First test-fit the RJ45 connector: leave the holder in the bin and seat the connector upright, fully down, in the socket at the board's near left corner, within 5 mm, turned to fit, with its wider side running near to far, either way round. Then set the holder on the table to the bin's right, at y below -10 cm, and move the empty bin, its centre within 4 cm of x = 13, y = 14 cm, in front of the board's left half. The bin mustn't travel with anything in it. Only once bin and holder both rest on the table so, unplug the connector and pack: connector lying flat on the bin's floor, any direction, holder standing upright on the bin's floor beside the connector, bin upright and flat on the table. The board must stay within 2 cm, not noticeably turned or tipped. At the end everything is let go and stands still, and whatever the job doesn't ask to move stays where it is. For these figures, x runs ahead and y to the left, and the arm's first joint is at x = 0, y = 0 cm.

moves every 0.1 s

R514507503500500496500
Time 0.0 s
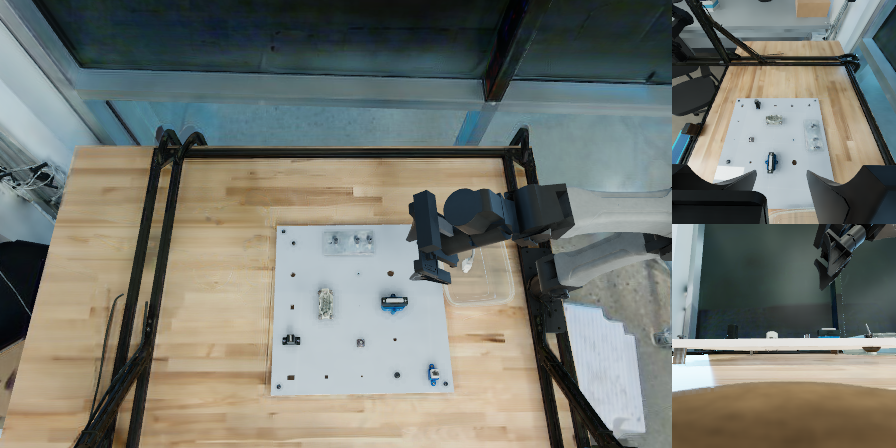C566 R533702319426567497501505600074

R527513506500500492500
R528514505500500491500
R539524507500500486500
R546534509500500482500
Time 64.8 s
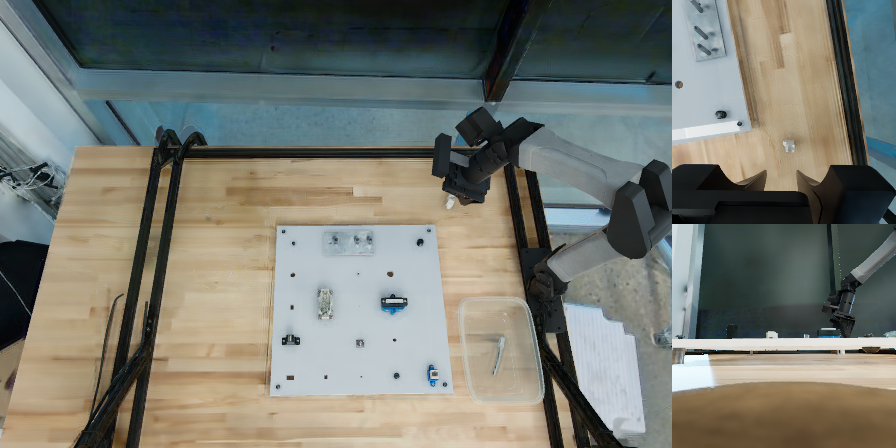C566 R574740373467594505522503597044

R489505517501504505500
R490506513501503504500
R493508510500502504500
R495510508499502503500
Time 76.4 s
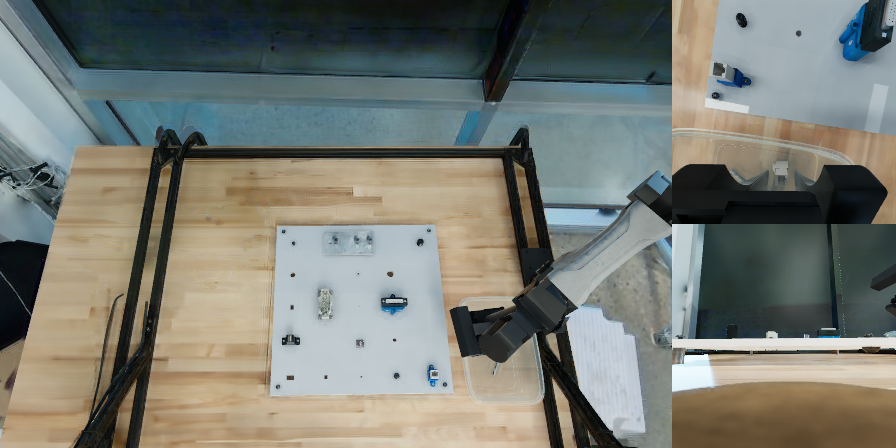C566 R580755292467594495488501599037

R495496498
R496496498
R497496498
R497496499
R497496499
R497496499
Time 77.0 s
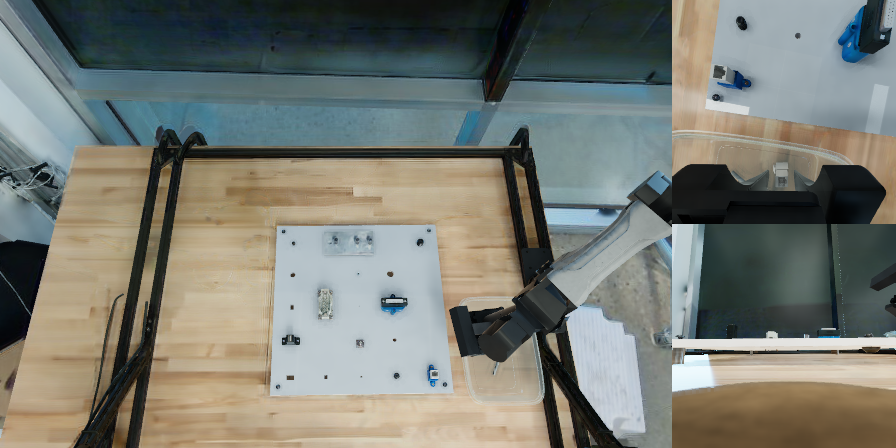C566 R579755292466594495488501599037

R502485501501500499500
R507474505503500497500
R510462506503501497500
R514457507503502496500
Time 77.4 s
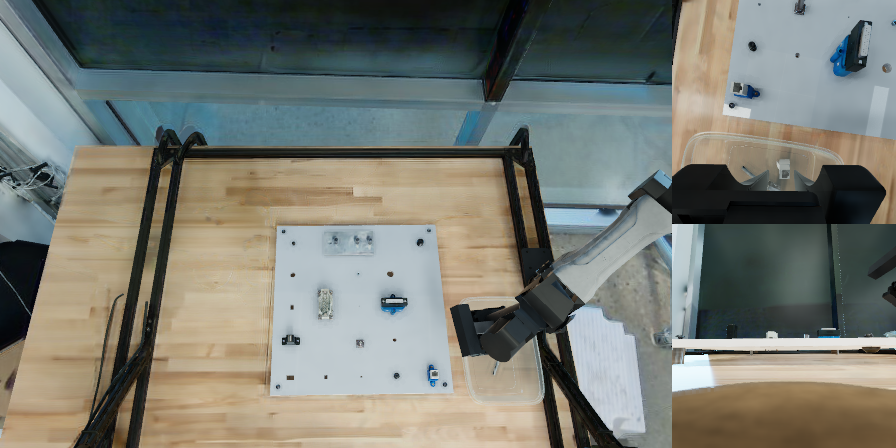C566 R577746290465593493489503599037

R521454506504503496538
R527453504505503495538
R529458499504500497526
R526463496503499498500
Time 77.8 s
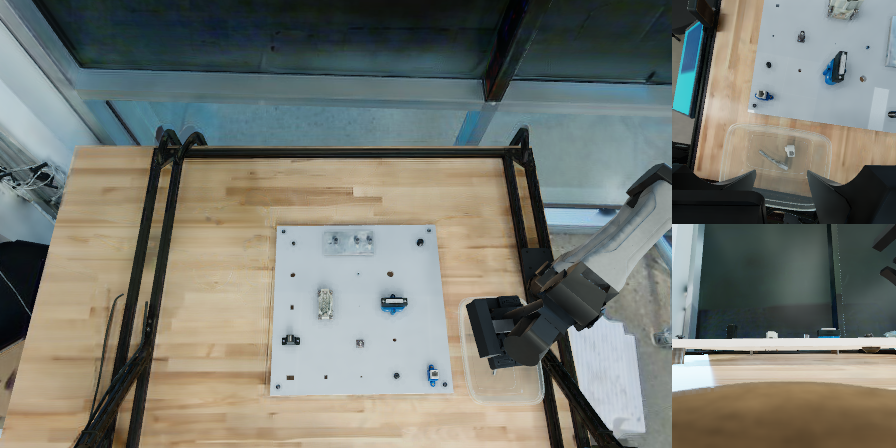C566 R580730287463593492488504599075

R521479502503500498500
R515491507504501497500
R512500511504502497500
R510501510504501497500
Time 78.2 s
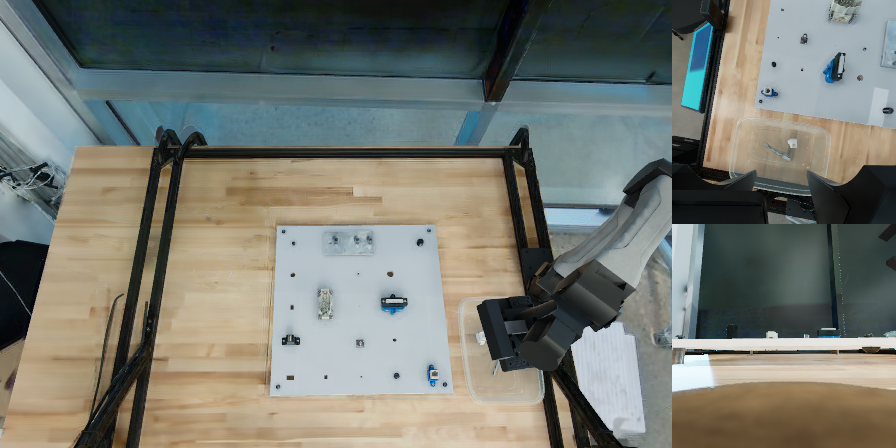C566 R583726286464593492488504599074

R508500508503501498500
R507500507503501499500
R506500505
R504500503
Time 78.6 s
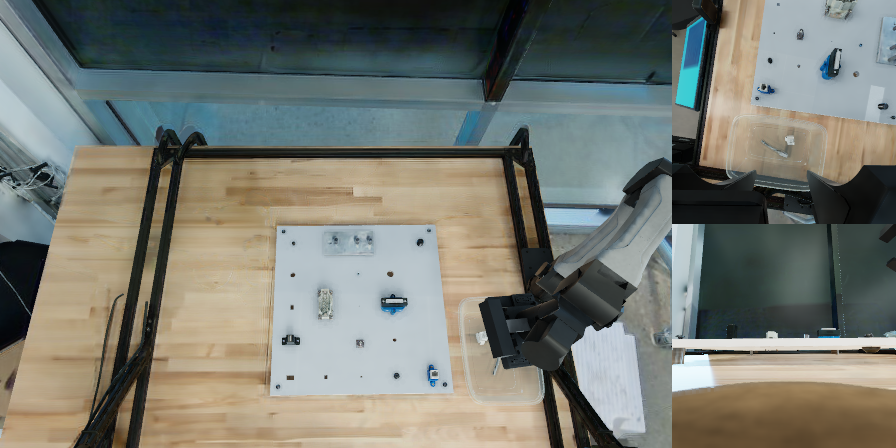C566 R584726287465594494489502599074

R502500502
hold
hold
hold
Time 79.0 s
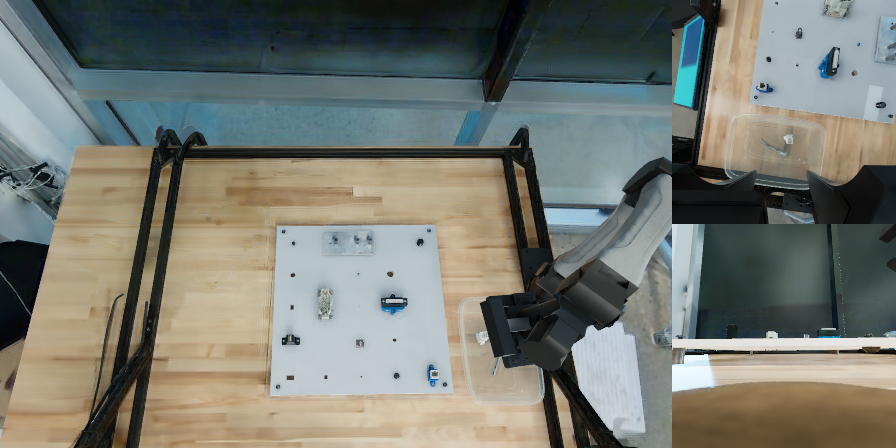C566 R585726288465594495489501599074

hold
hold
hold
hold
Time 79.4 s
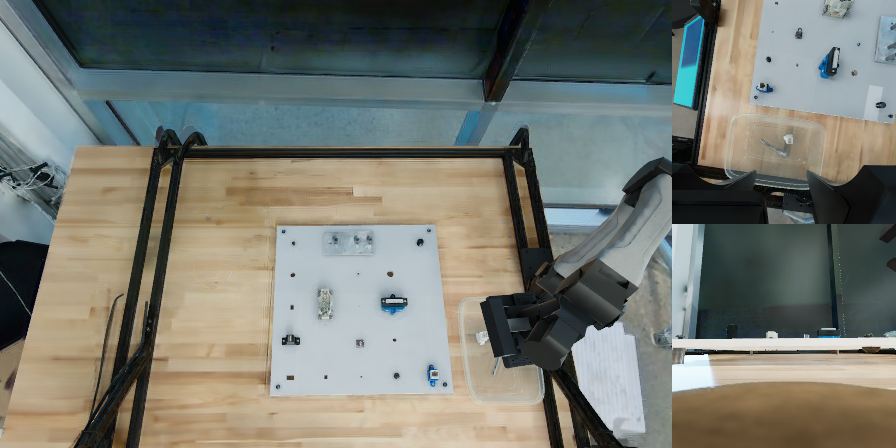C566 R585726288465594495489501599074

hold
hold
hold
hold
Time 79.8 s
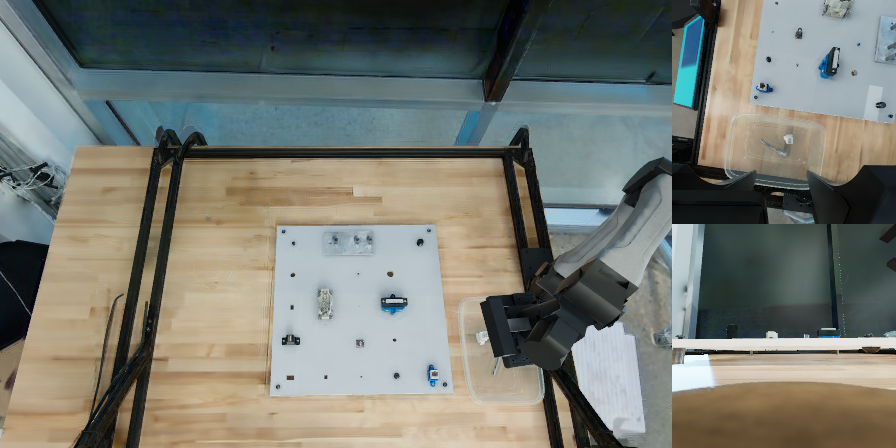C566 R585726288465594495489501599074

hold
hold
hold
hold
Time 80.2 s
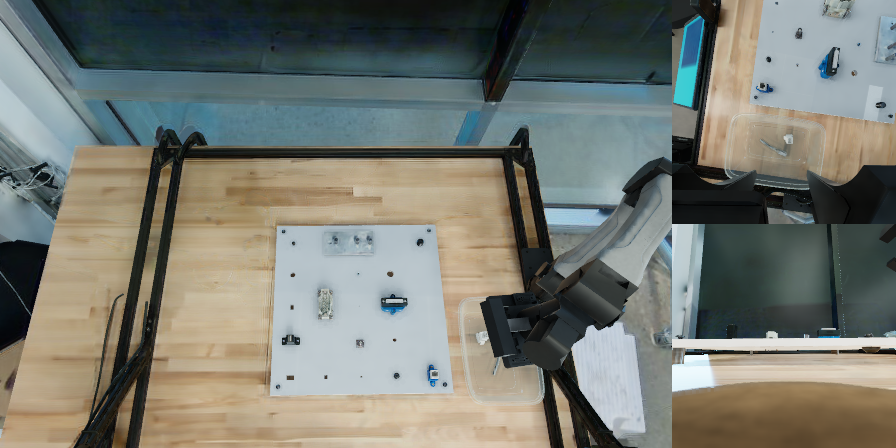C566 R585726288465594495489501599074

done
